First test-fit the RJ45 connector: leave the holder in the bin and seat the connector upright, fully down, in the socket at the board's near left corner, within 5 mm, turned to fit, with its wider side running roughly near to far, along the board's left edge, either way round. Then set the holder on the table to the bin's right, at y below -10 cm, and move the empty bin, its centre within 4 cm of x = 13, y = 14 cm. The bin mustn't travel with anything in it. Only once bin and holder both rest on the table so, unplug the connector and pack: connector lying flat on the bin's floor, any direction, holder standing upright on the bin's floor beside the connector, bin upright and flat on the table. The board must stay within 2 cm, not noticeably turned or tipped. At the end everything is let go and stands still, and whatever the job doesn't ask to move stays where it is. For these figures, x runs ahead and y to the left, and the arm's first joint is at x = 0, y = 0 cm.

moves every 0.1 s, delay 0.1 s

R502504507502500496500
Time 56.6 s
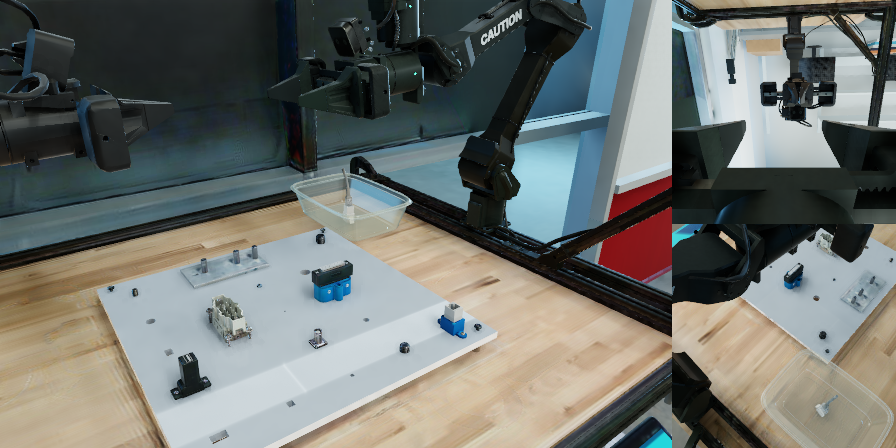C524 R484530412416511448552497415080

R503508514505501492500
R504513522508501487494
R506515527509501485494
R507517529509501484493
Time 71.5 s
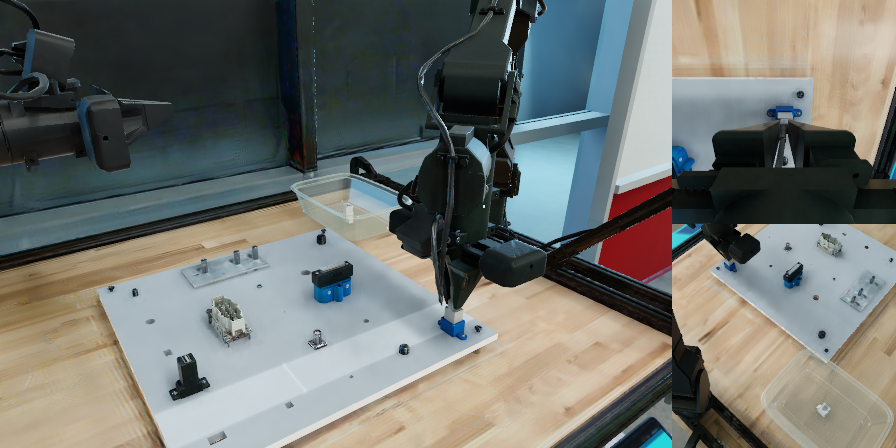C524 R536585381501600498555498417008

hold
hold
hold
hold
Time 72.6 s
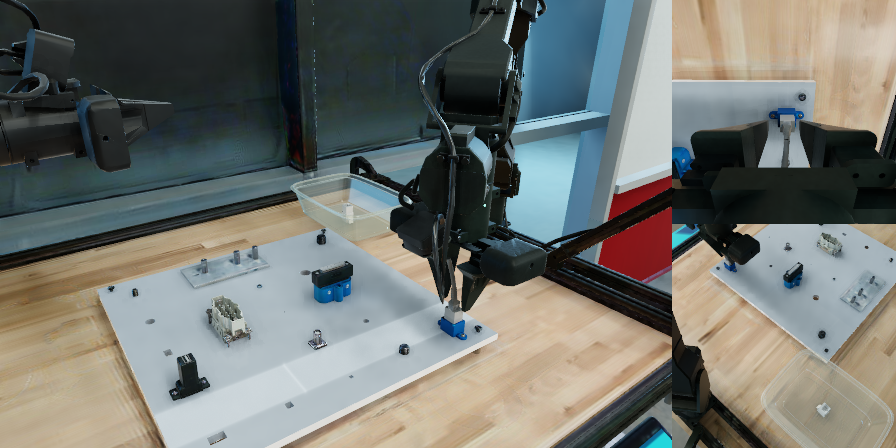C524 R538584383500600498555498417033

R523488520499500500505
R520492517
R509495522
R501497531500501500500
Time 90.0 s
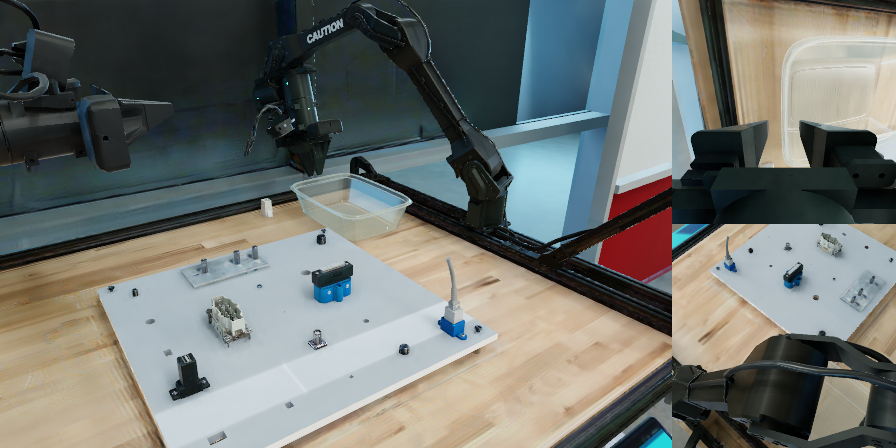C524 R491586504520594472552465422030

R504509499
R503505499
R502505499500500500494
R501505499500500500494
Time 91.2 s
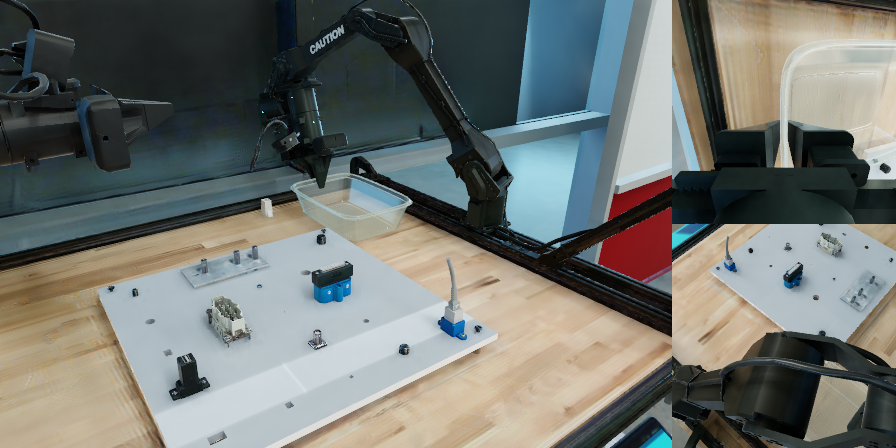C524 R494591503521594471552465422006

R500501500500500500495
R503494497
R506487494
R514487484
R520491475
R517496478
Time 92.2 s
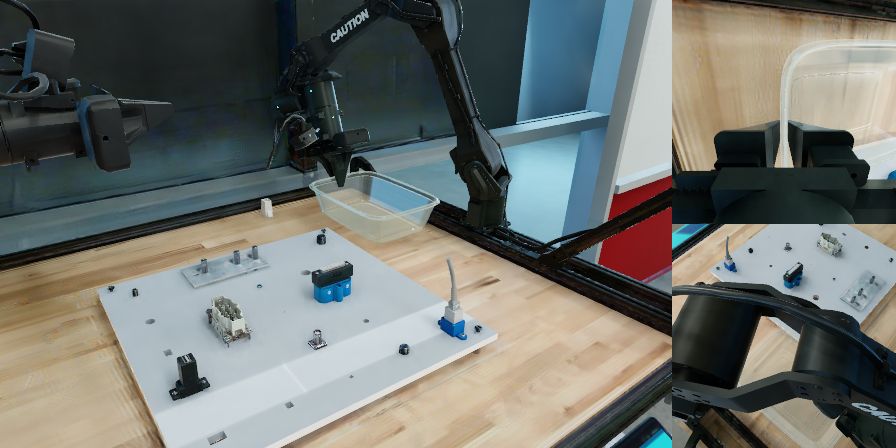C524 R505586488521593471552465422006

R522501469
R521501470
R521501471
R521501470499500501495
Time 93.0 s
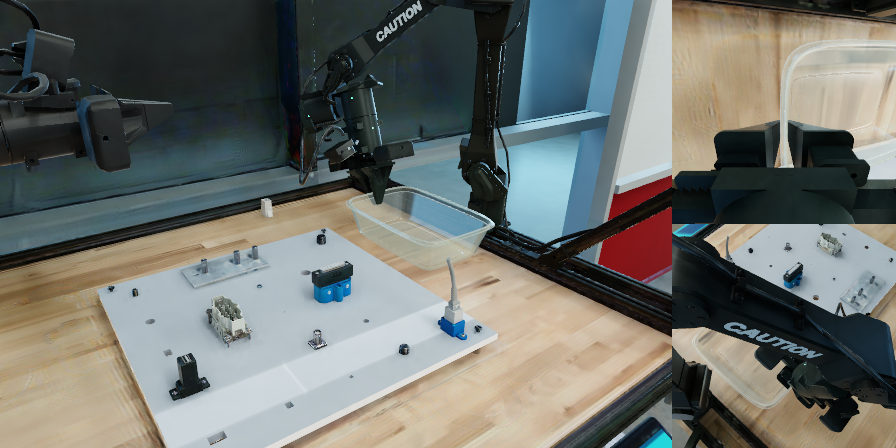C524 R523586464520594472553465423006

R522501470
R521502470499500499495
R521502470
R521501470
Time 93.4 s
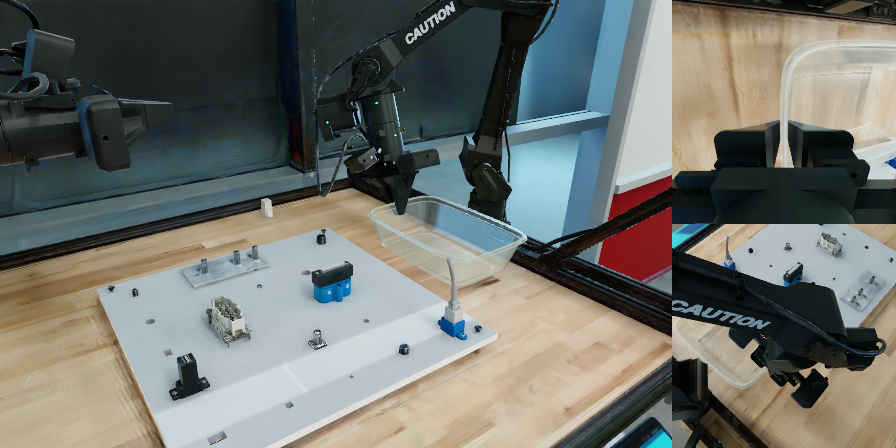C524 R531587452521594472553465423006

R521501471
R519501473
R513501482
R510502486
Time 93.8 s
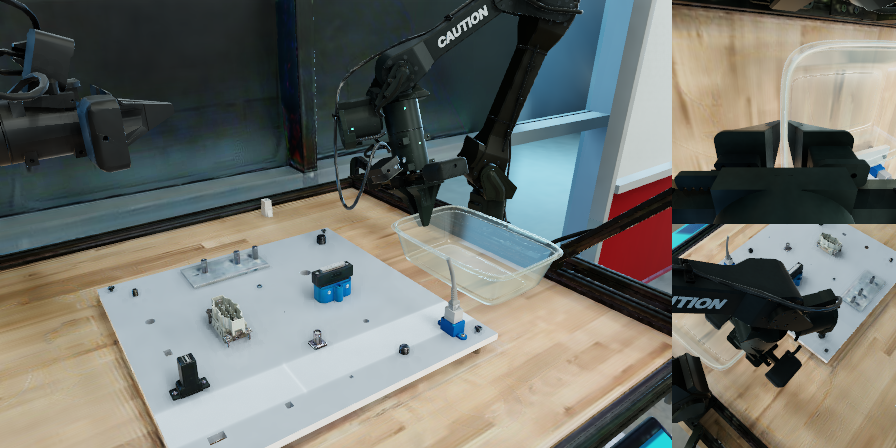C524 R539587442521594472552465422006

R509504487
R509505487
R507504490
R505503492
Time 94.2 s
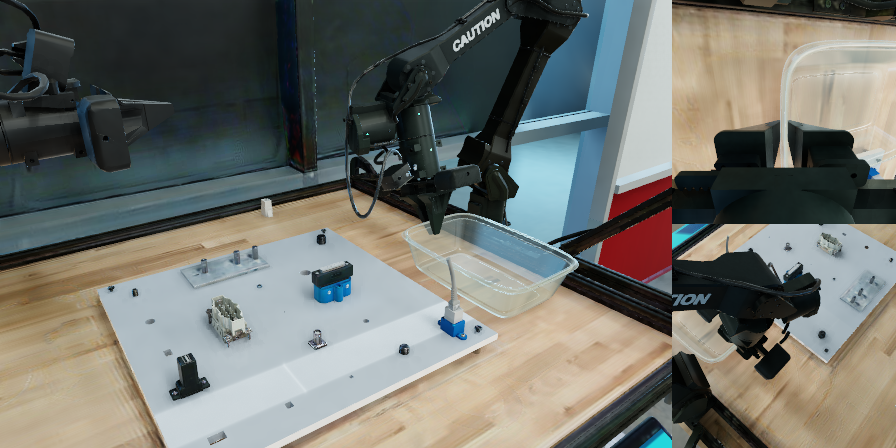C524 R542588437521594472552465422006

R503501494
R503502496
R503504497
R502505497
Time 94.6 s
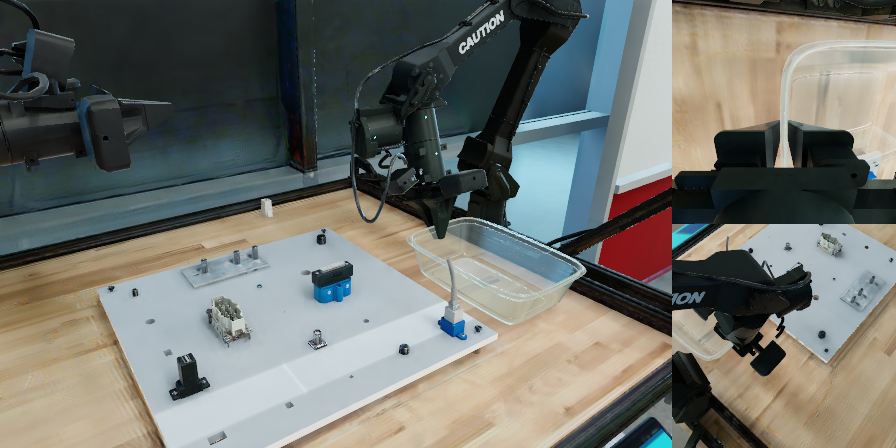C524 R543590436521594473553466422006

R502505497
R502505497
R501503498499501500527
R500501499499501500527
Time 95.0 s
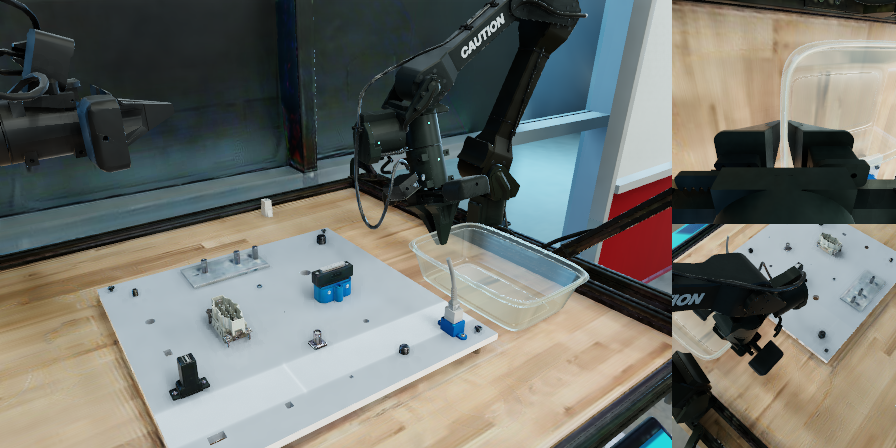C524 R543591435520594472552465422011

R501501500500500500521
hold
hold
hold
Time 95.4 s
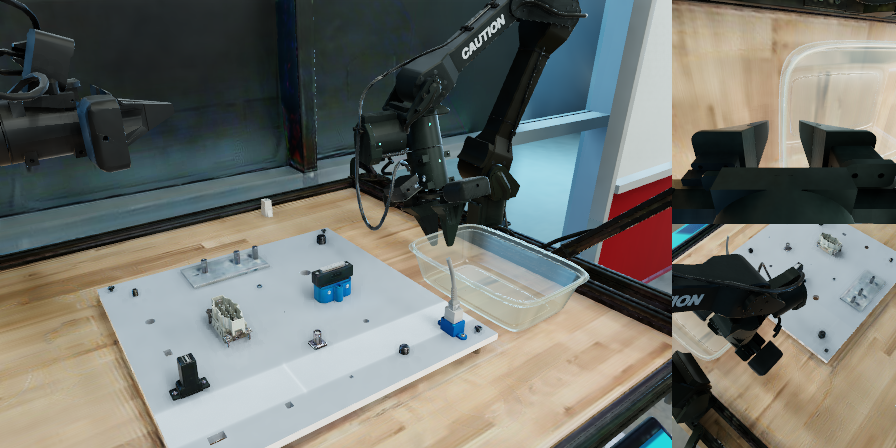C524 R544591434520594472552465422031

hold
R498492503
R497484505
R494474504498498502500
R493468503496496503500
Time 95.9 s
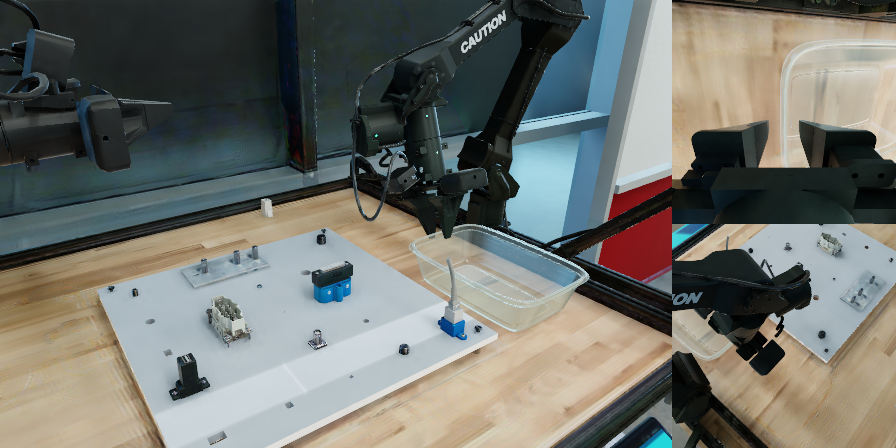C524 R543586436520594471553465423031

R491475493492492504500
R492485484489488506500
R492491478488486507500
R492492477488487507500
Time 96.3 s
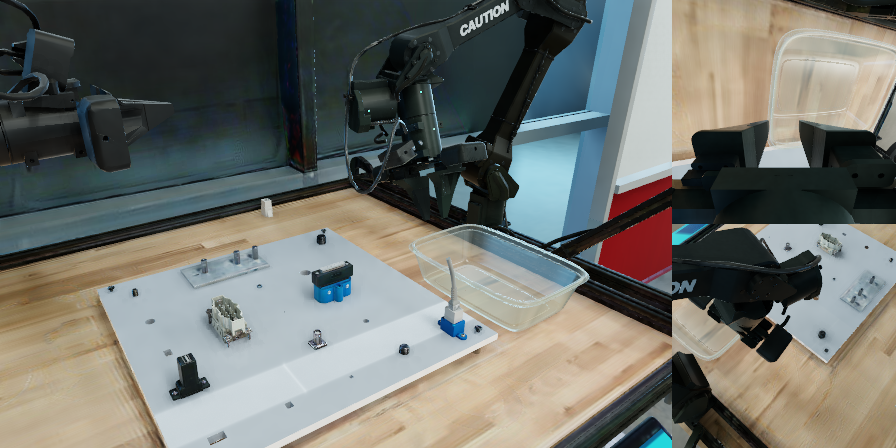C524 R539578431518590461565459436031

R492493477487487507500
R492494478487486507500
R493495478487486507500
R494495478488487506500
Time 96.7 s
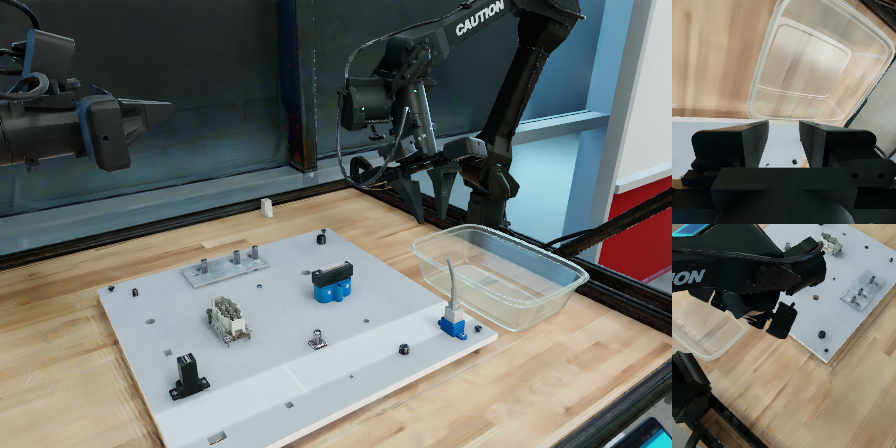C524 R536576422518584449579457457031

R494496478488487506500
R495497479488486507500
R495499479487486507500
R496499480487487507500
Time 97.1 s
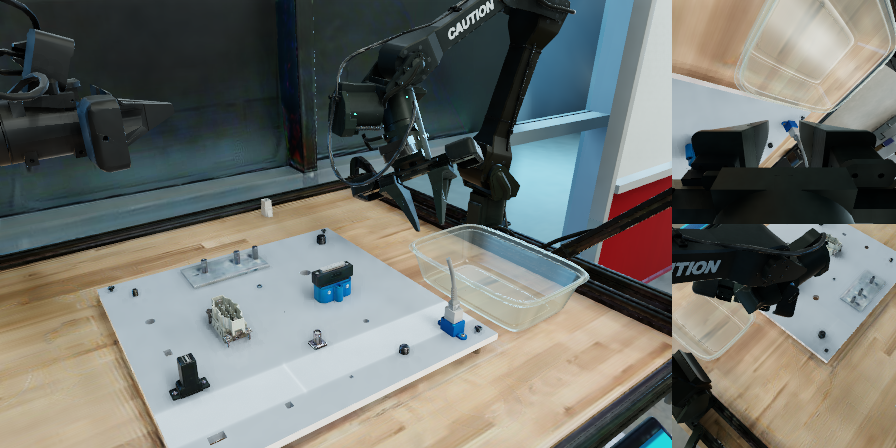C524 R534575414522576439589458480031

R497500480487487507500
R498501480487486507500
R498502481488486507500
R499502481488486507500
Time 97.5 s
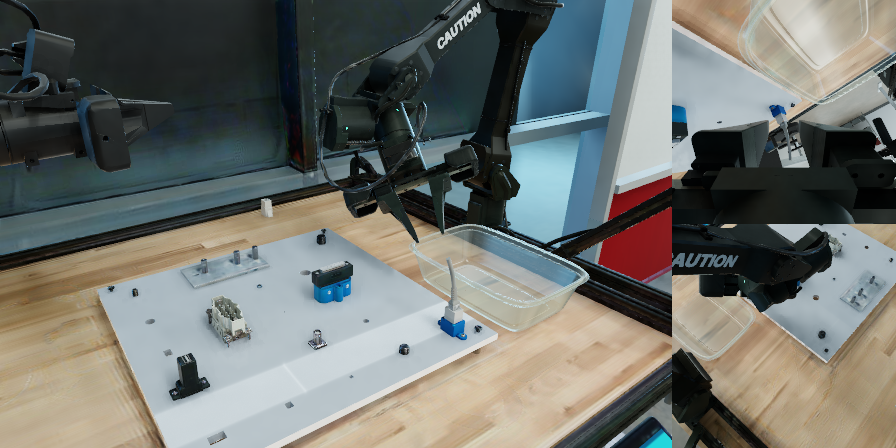C524 R533576406528567431594466504031

R498502481487487507500
R498502481487487507500
R498502480487487507500
R499502481488486507500
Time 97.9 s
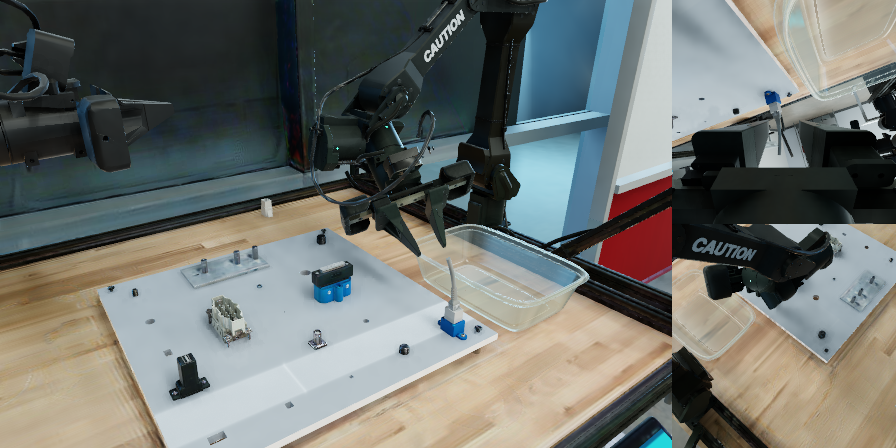C524 R532577398535557425594477527031

R498502481488486507500
R498502481487486507500
R500504478487487507500
R502504476488488506500
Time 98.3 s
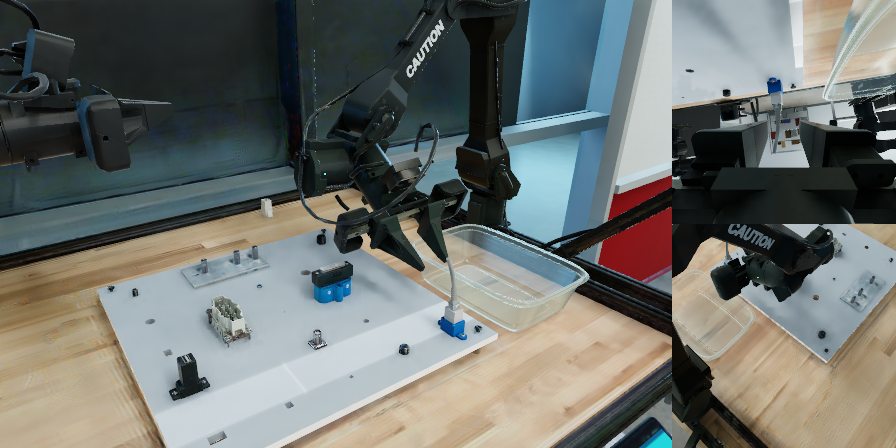C524 R532579390545547424588492547031

R502503485493492504500
R504504488497497501500
R506505488498499501500
R507506487
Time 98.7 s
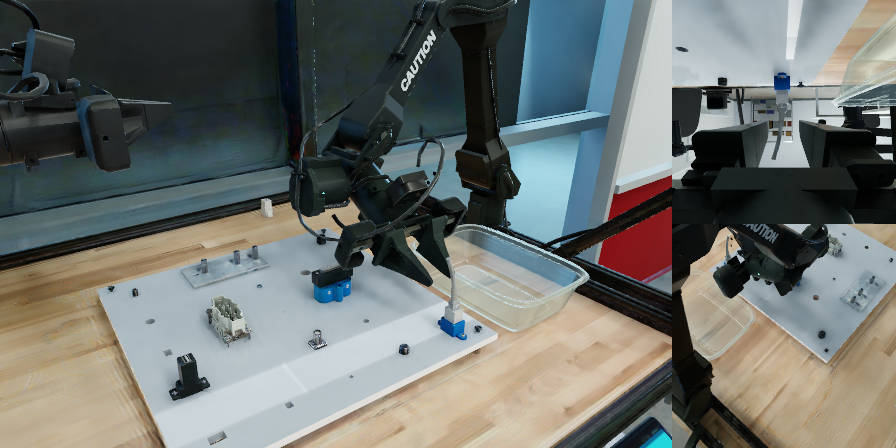C524 R534581384549543424585499553031

R505505490499499500500
R503503493
R503502495
R503503495
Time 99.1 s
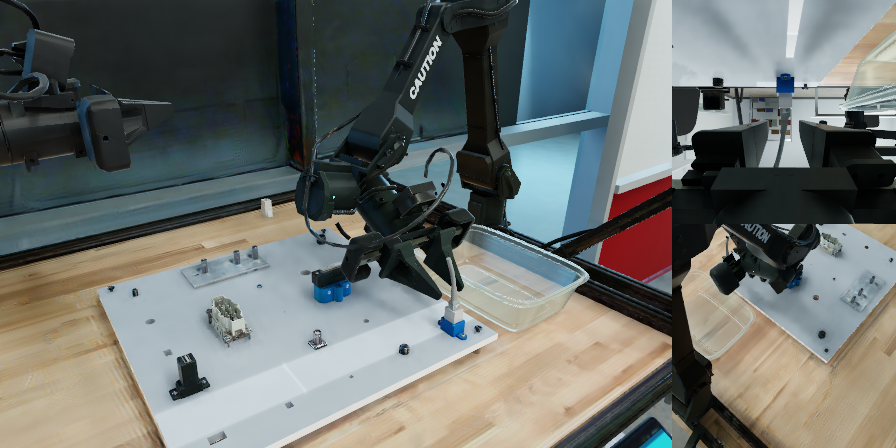C524 R535582381549542424584499554031

R503503495
R503503495
R504503495
R503503496
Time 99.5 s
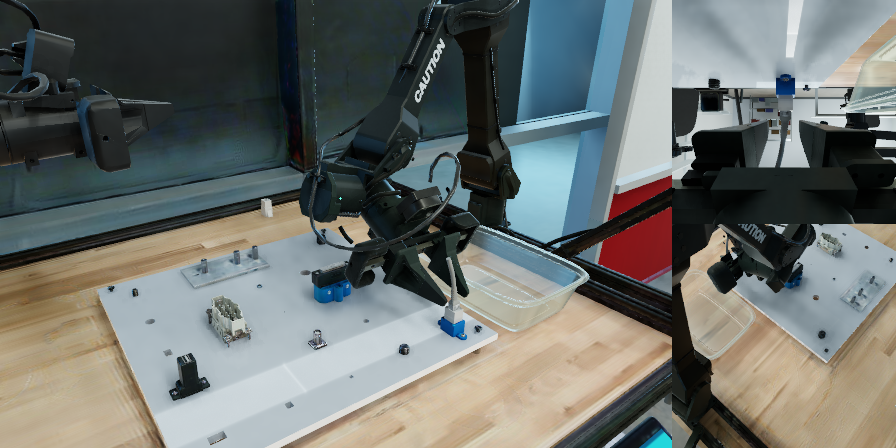C524 R536583379549543424584500554031

R502501498
hold
hold
hold
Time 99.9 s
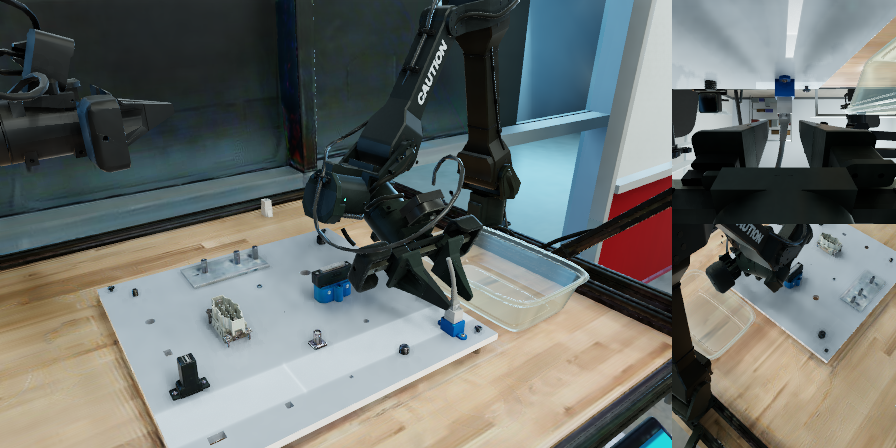C524 R537583378549543424584499554031

R500501500500500500489
R501502501500500500489
R501502501500500500472
R500501500500500500478
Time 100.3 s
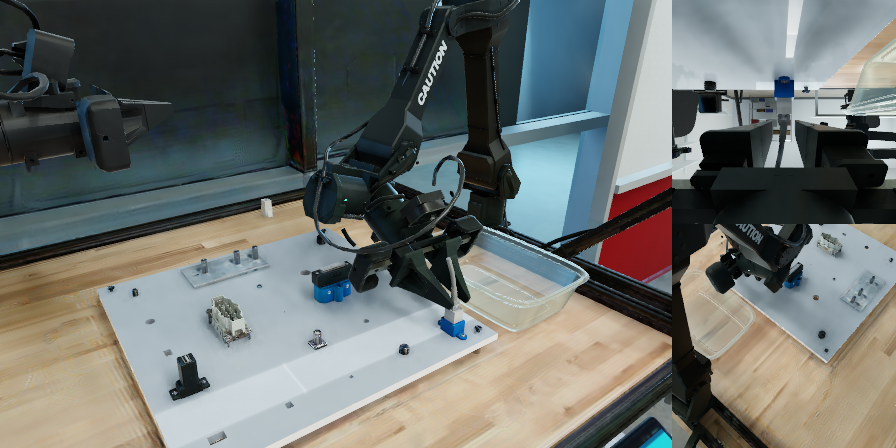C524 R537584379549543424584499554012

R500500500500500500489
R499499500500500500489
R500500500500500500489
R500497499
R500494500
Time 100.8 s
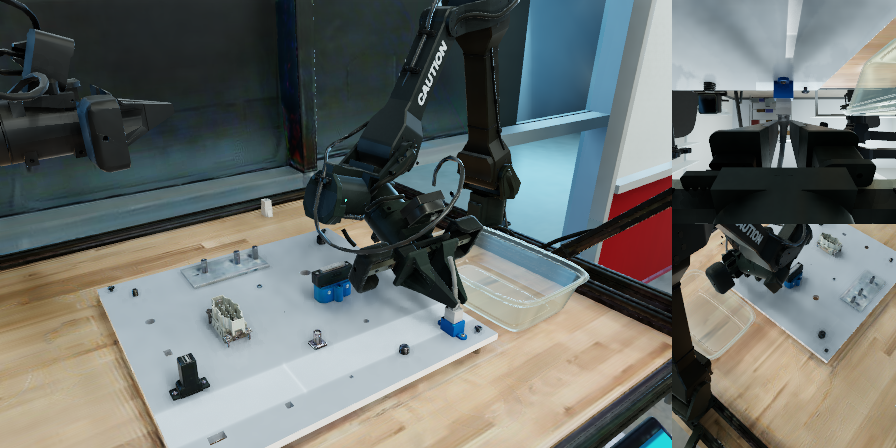C524 R537584379549543424584499554012

R500489500
R499486500
R499487500
R500488500
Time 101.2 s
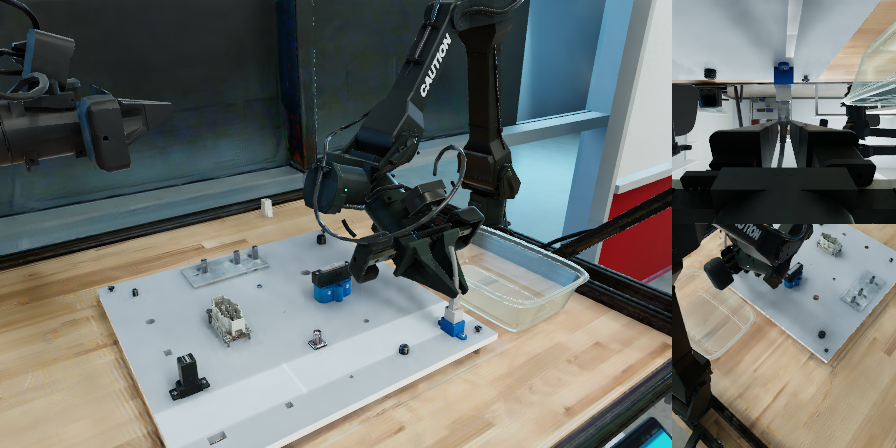C524 R537579378549543424584499554012

R500493500
R500497500
hold
hold
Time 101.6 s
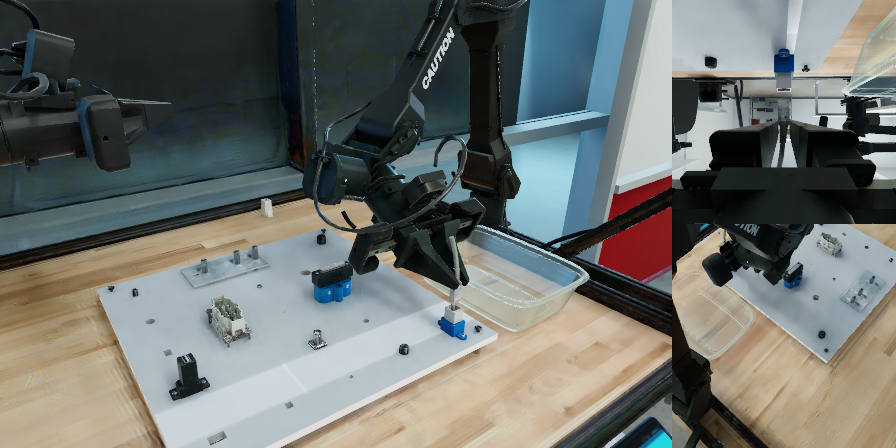C524 R537577378549543424584499554012

hold
R503497507503500503490
R507494512507500505490
R511495519512500507490
R513497524515500509490
R512500526515500510490
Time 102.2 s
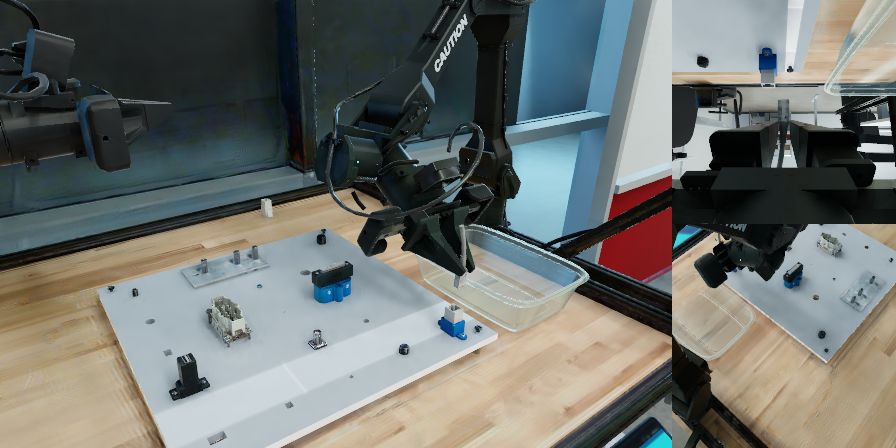C524 R541575385545557431584499554012

R511502526516501510490
R511502525516501510490
R510502525516501510490
R510503525516501510490
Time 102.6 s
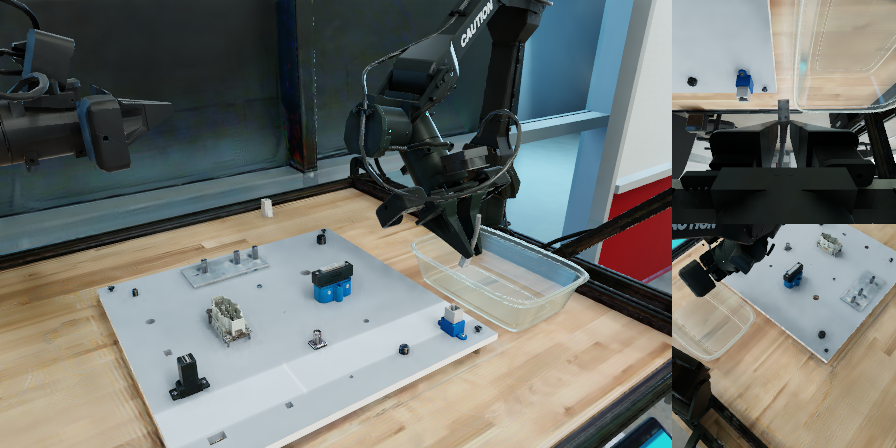C524 R545575396535577446584500554012

R510503526516501510490
R510502526516501510490
R510502525516501510490
R511503525516501510490
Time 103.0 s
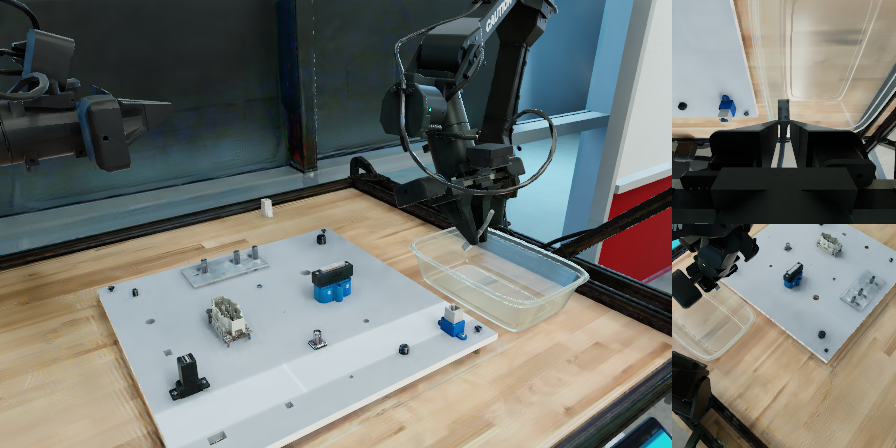C524 R549576406523591465584500554012

R510504525516501510490
R509508522516500510490
R509511519516500510490
R508517515516501510490
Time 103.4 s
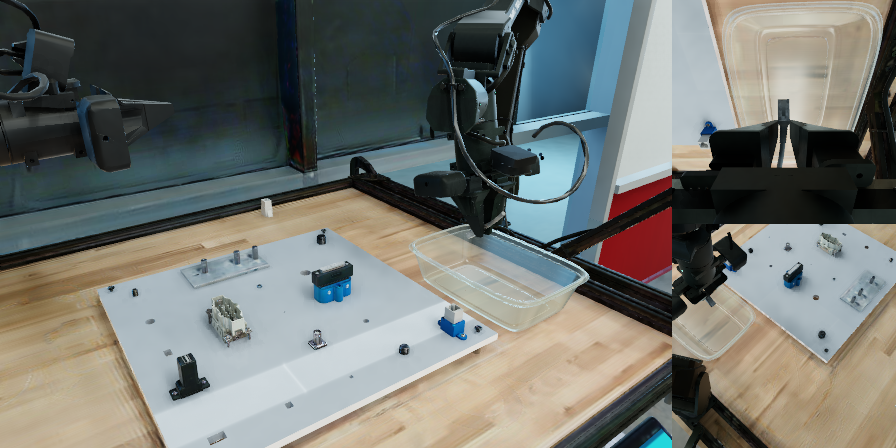C524 R553578415509599486584500554012

R507522512516501510490
R507527508516501510490
R505527504514501509490
R503522503510501506490
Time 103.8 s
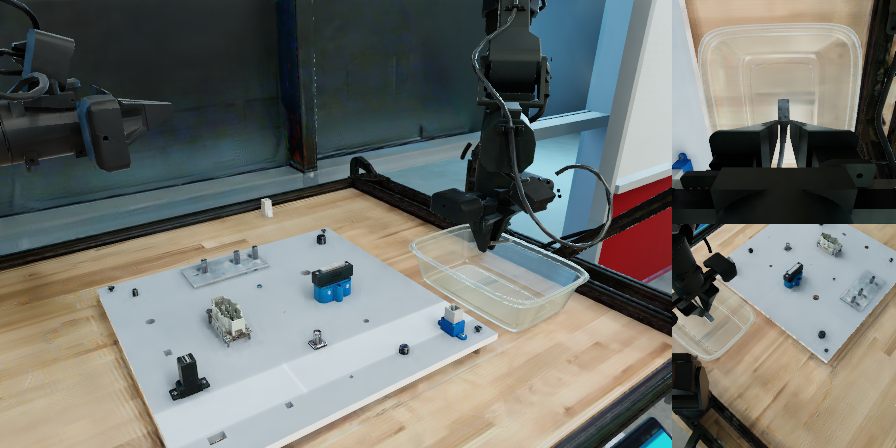C524 R555588418495600507585501553012

R503518502507500504490
R503516501506500504490
R502514500505500504490
R501511501504500503490
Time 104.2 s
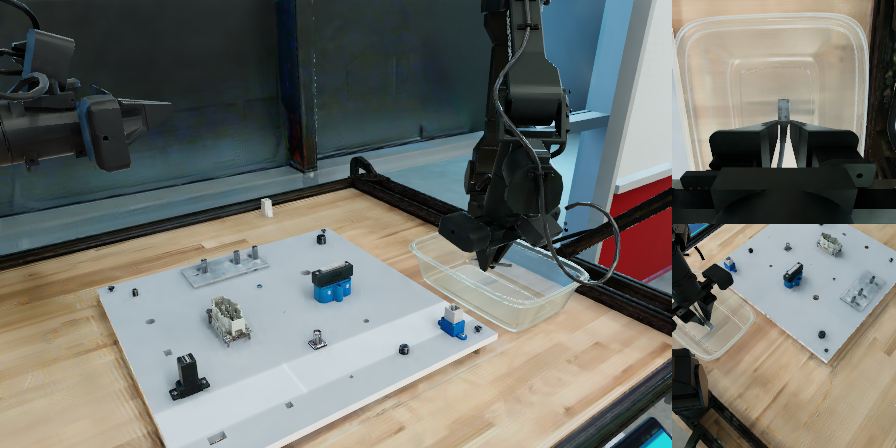C524 R556594419489598516585501553012

R501509502504500502490
R501506501
R500505501
R500506500
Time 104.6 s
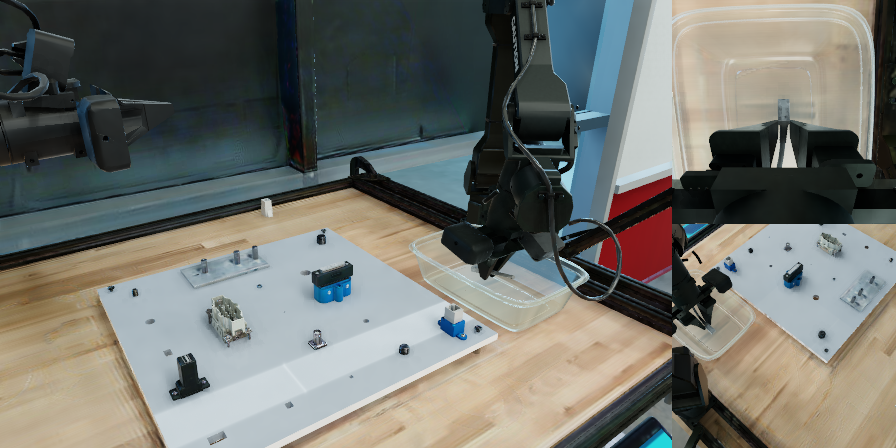C524 R557597419487597519585501553012

R500506500
R500506500
R500505500
R500503500500500500514
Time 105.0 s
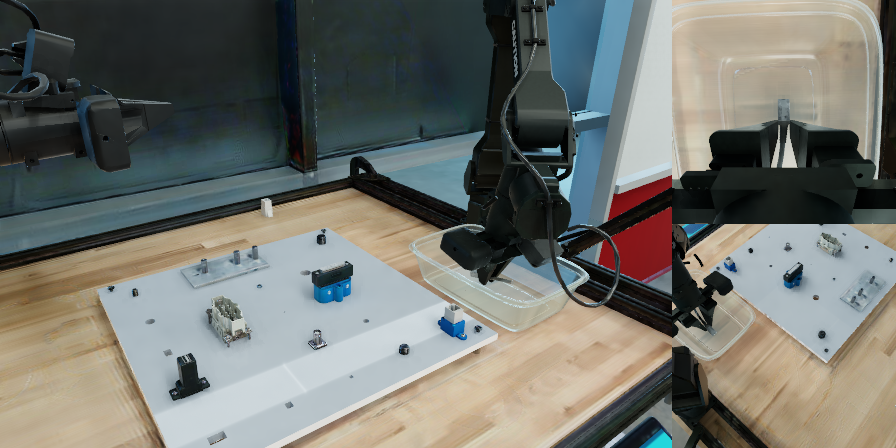C524 R557599419487597519585501553012

R500501500500500500513
R500501501500500500511
hold
hold
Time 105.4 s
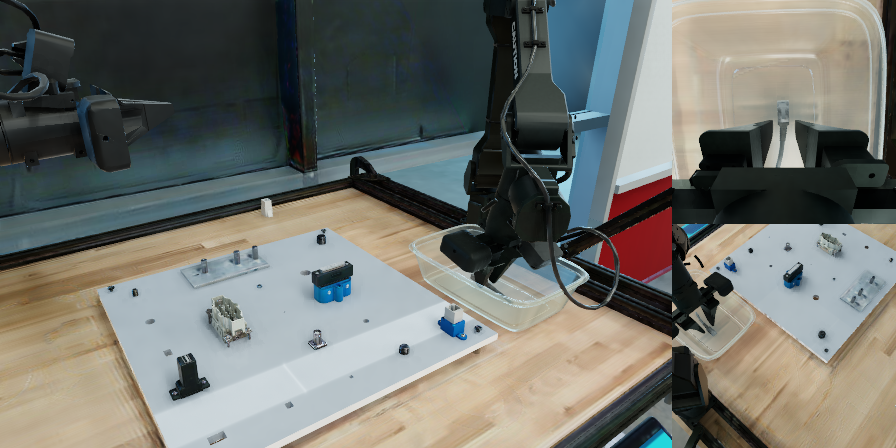C524 R557600419487597519585501553023

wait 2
R499492500498500499500
R498484499496499497500
R496471499493498495500
R496462500491498493500
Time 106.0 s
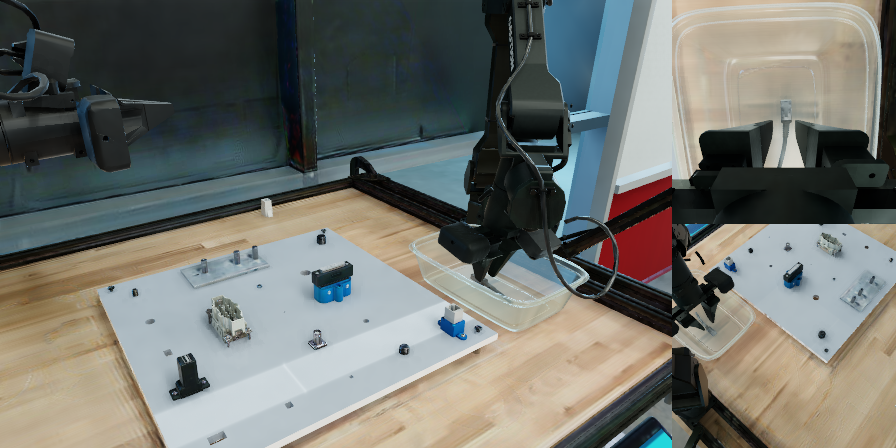C524 R556594418490599513584501554023

R486460504489497494500
R477462510490497494500
R471478516495497497508
R469491518499498499508
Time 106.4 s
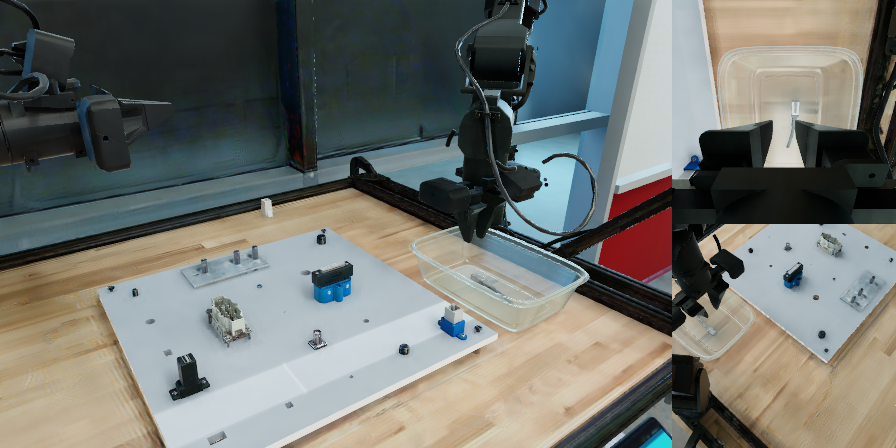C524 R548580422499600501582500557026

R469499519500498500505
R468499519500498501505
R469500520500498501505
R469500520
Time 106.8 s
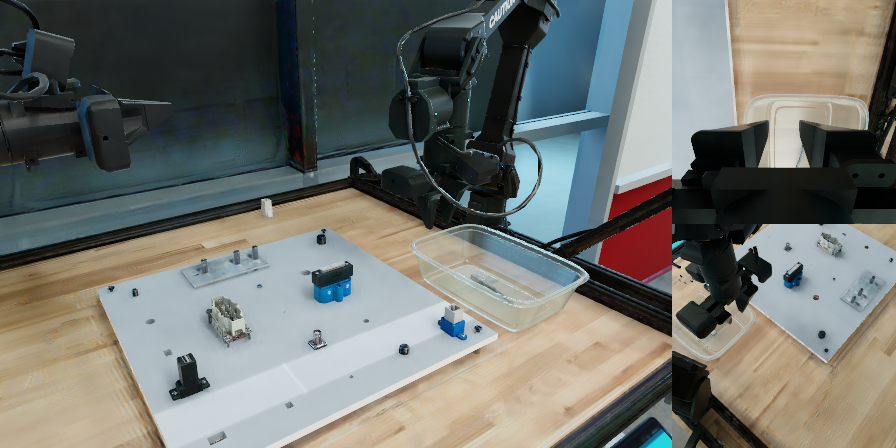C524 R536580430499600501581500558034

R469500521500499500500
R470500521
R470501522501498500500
R471501523
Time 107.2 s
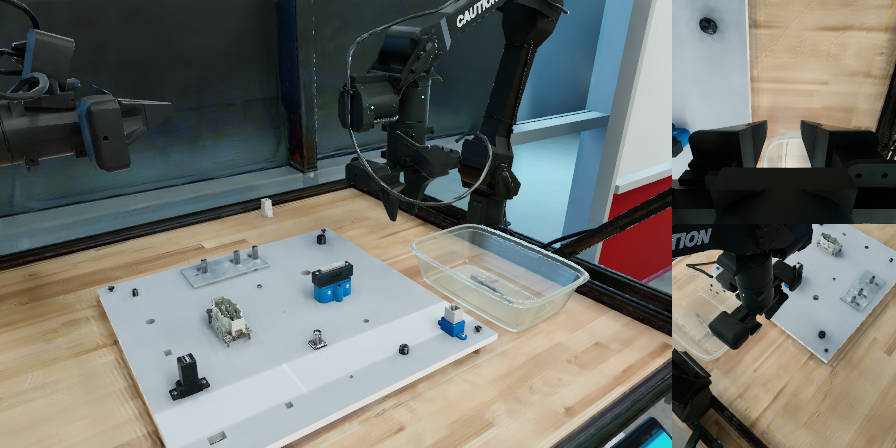C524 R524580438500600501581500559035

R471501524
R472502523
R471502524
R471501525
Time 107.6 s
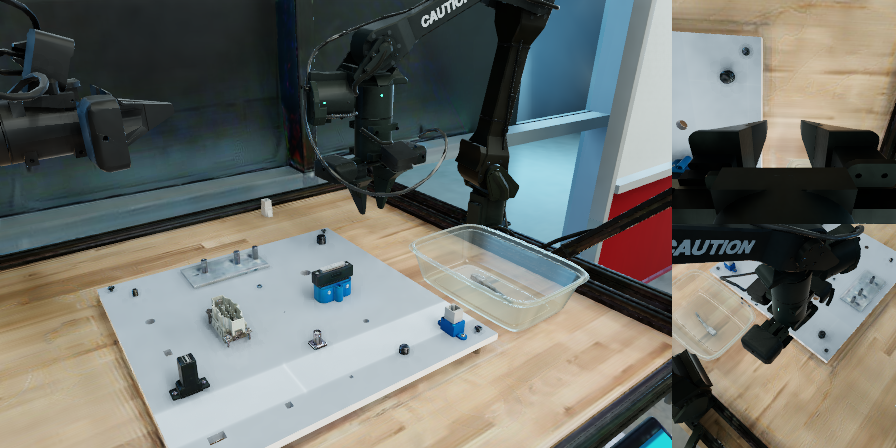C524 R512581448500600501580499560035

R472501525
R472501524
R472502524
R472502525
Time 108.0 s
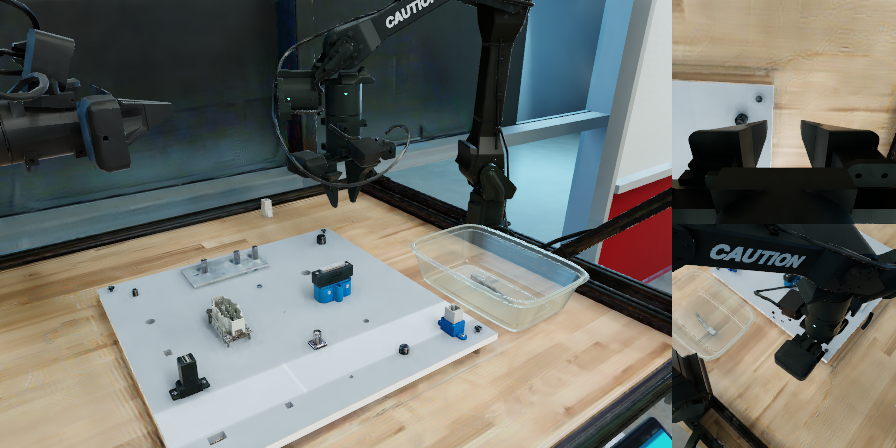C524 R501582457500600501580499560035

R472502525501500500500
R472501524
R472502524
R472501525
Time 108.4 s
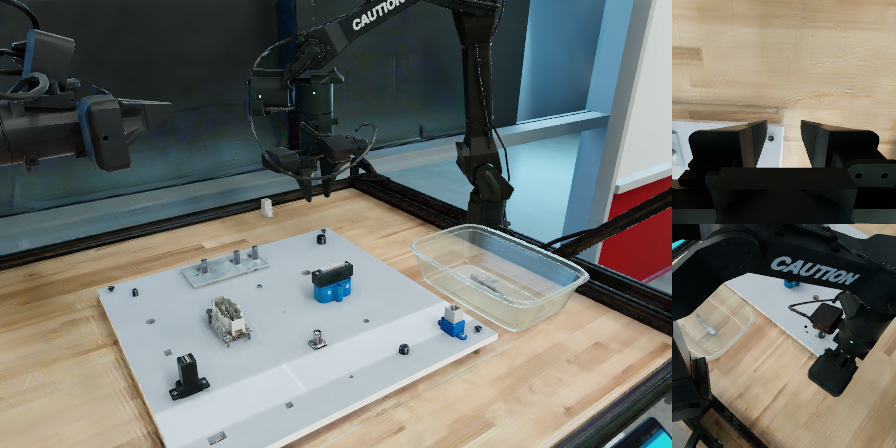C524 R490583467500600501580500560035

R472501525
R472501525
R473502526
R473502525
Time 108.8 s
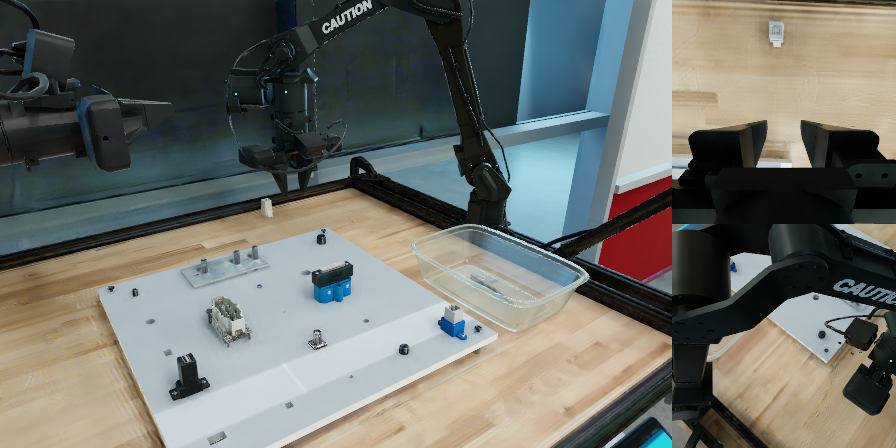C524 R478584477500600501580500560035

R474502523501500501500
R484501514
R489503513
R490505514
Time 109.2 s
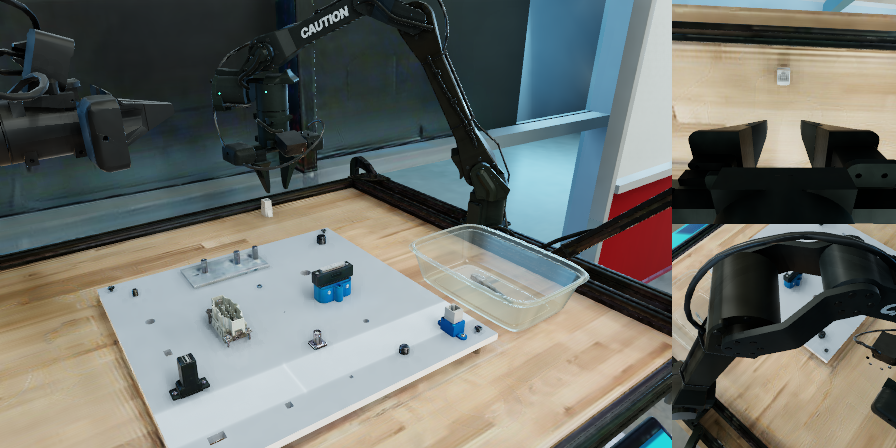C524 R471586484500600501580500560035

R489505515
R491504511
R493503509
R496502506
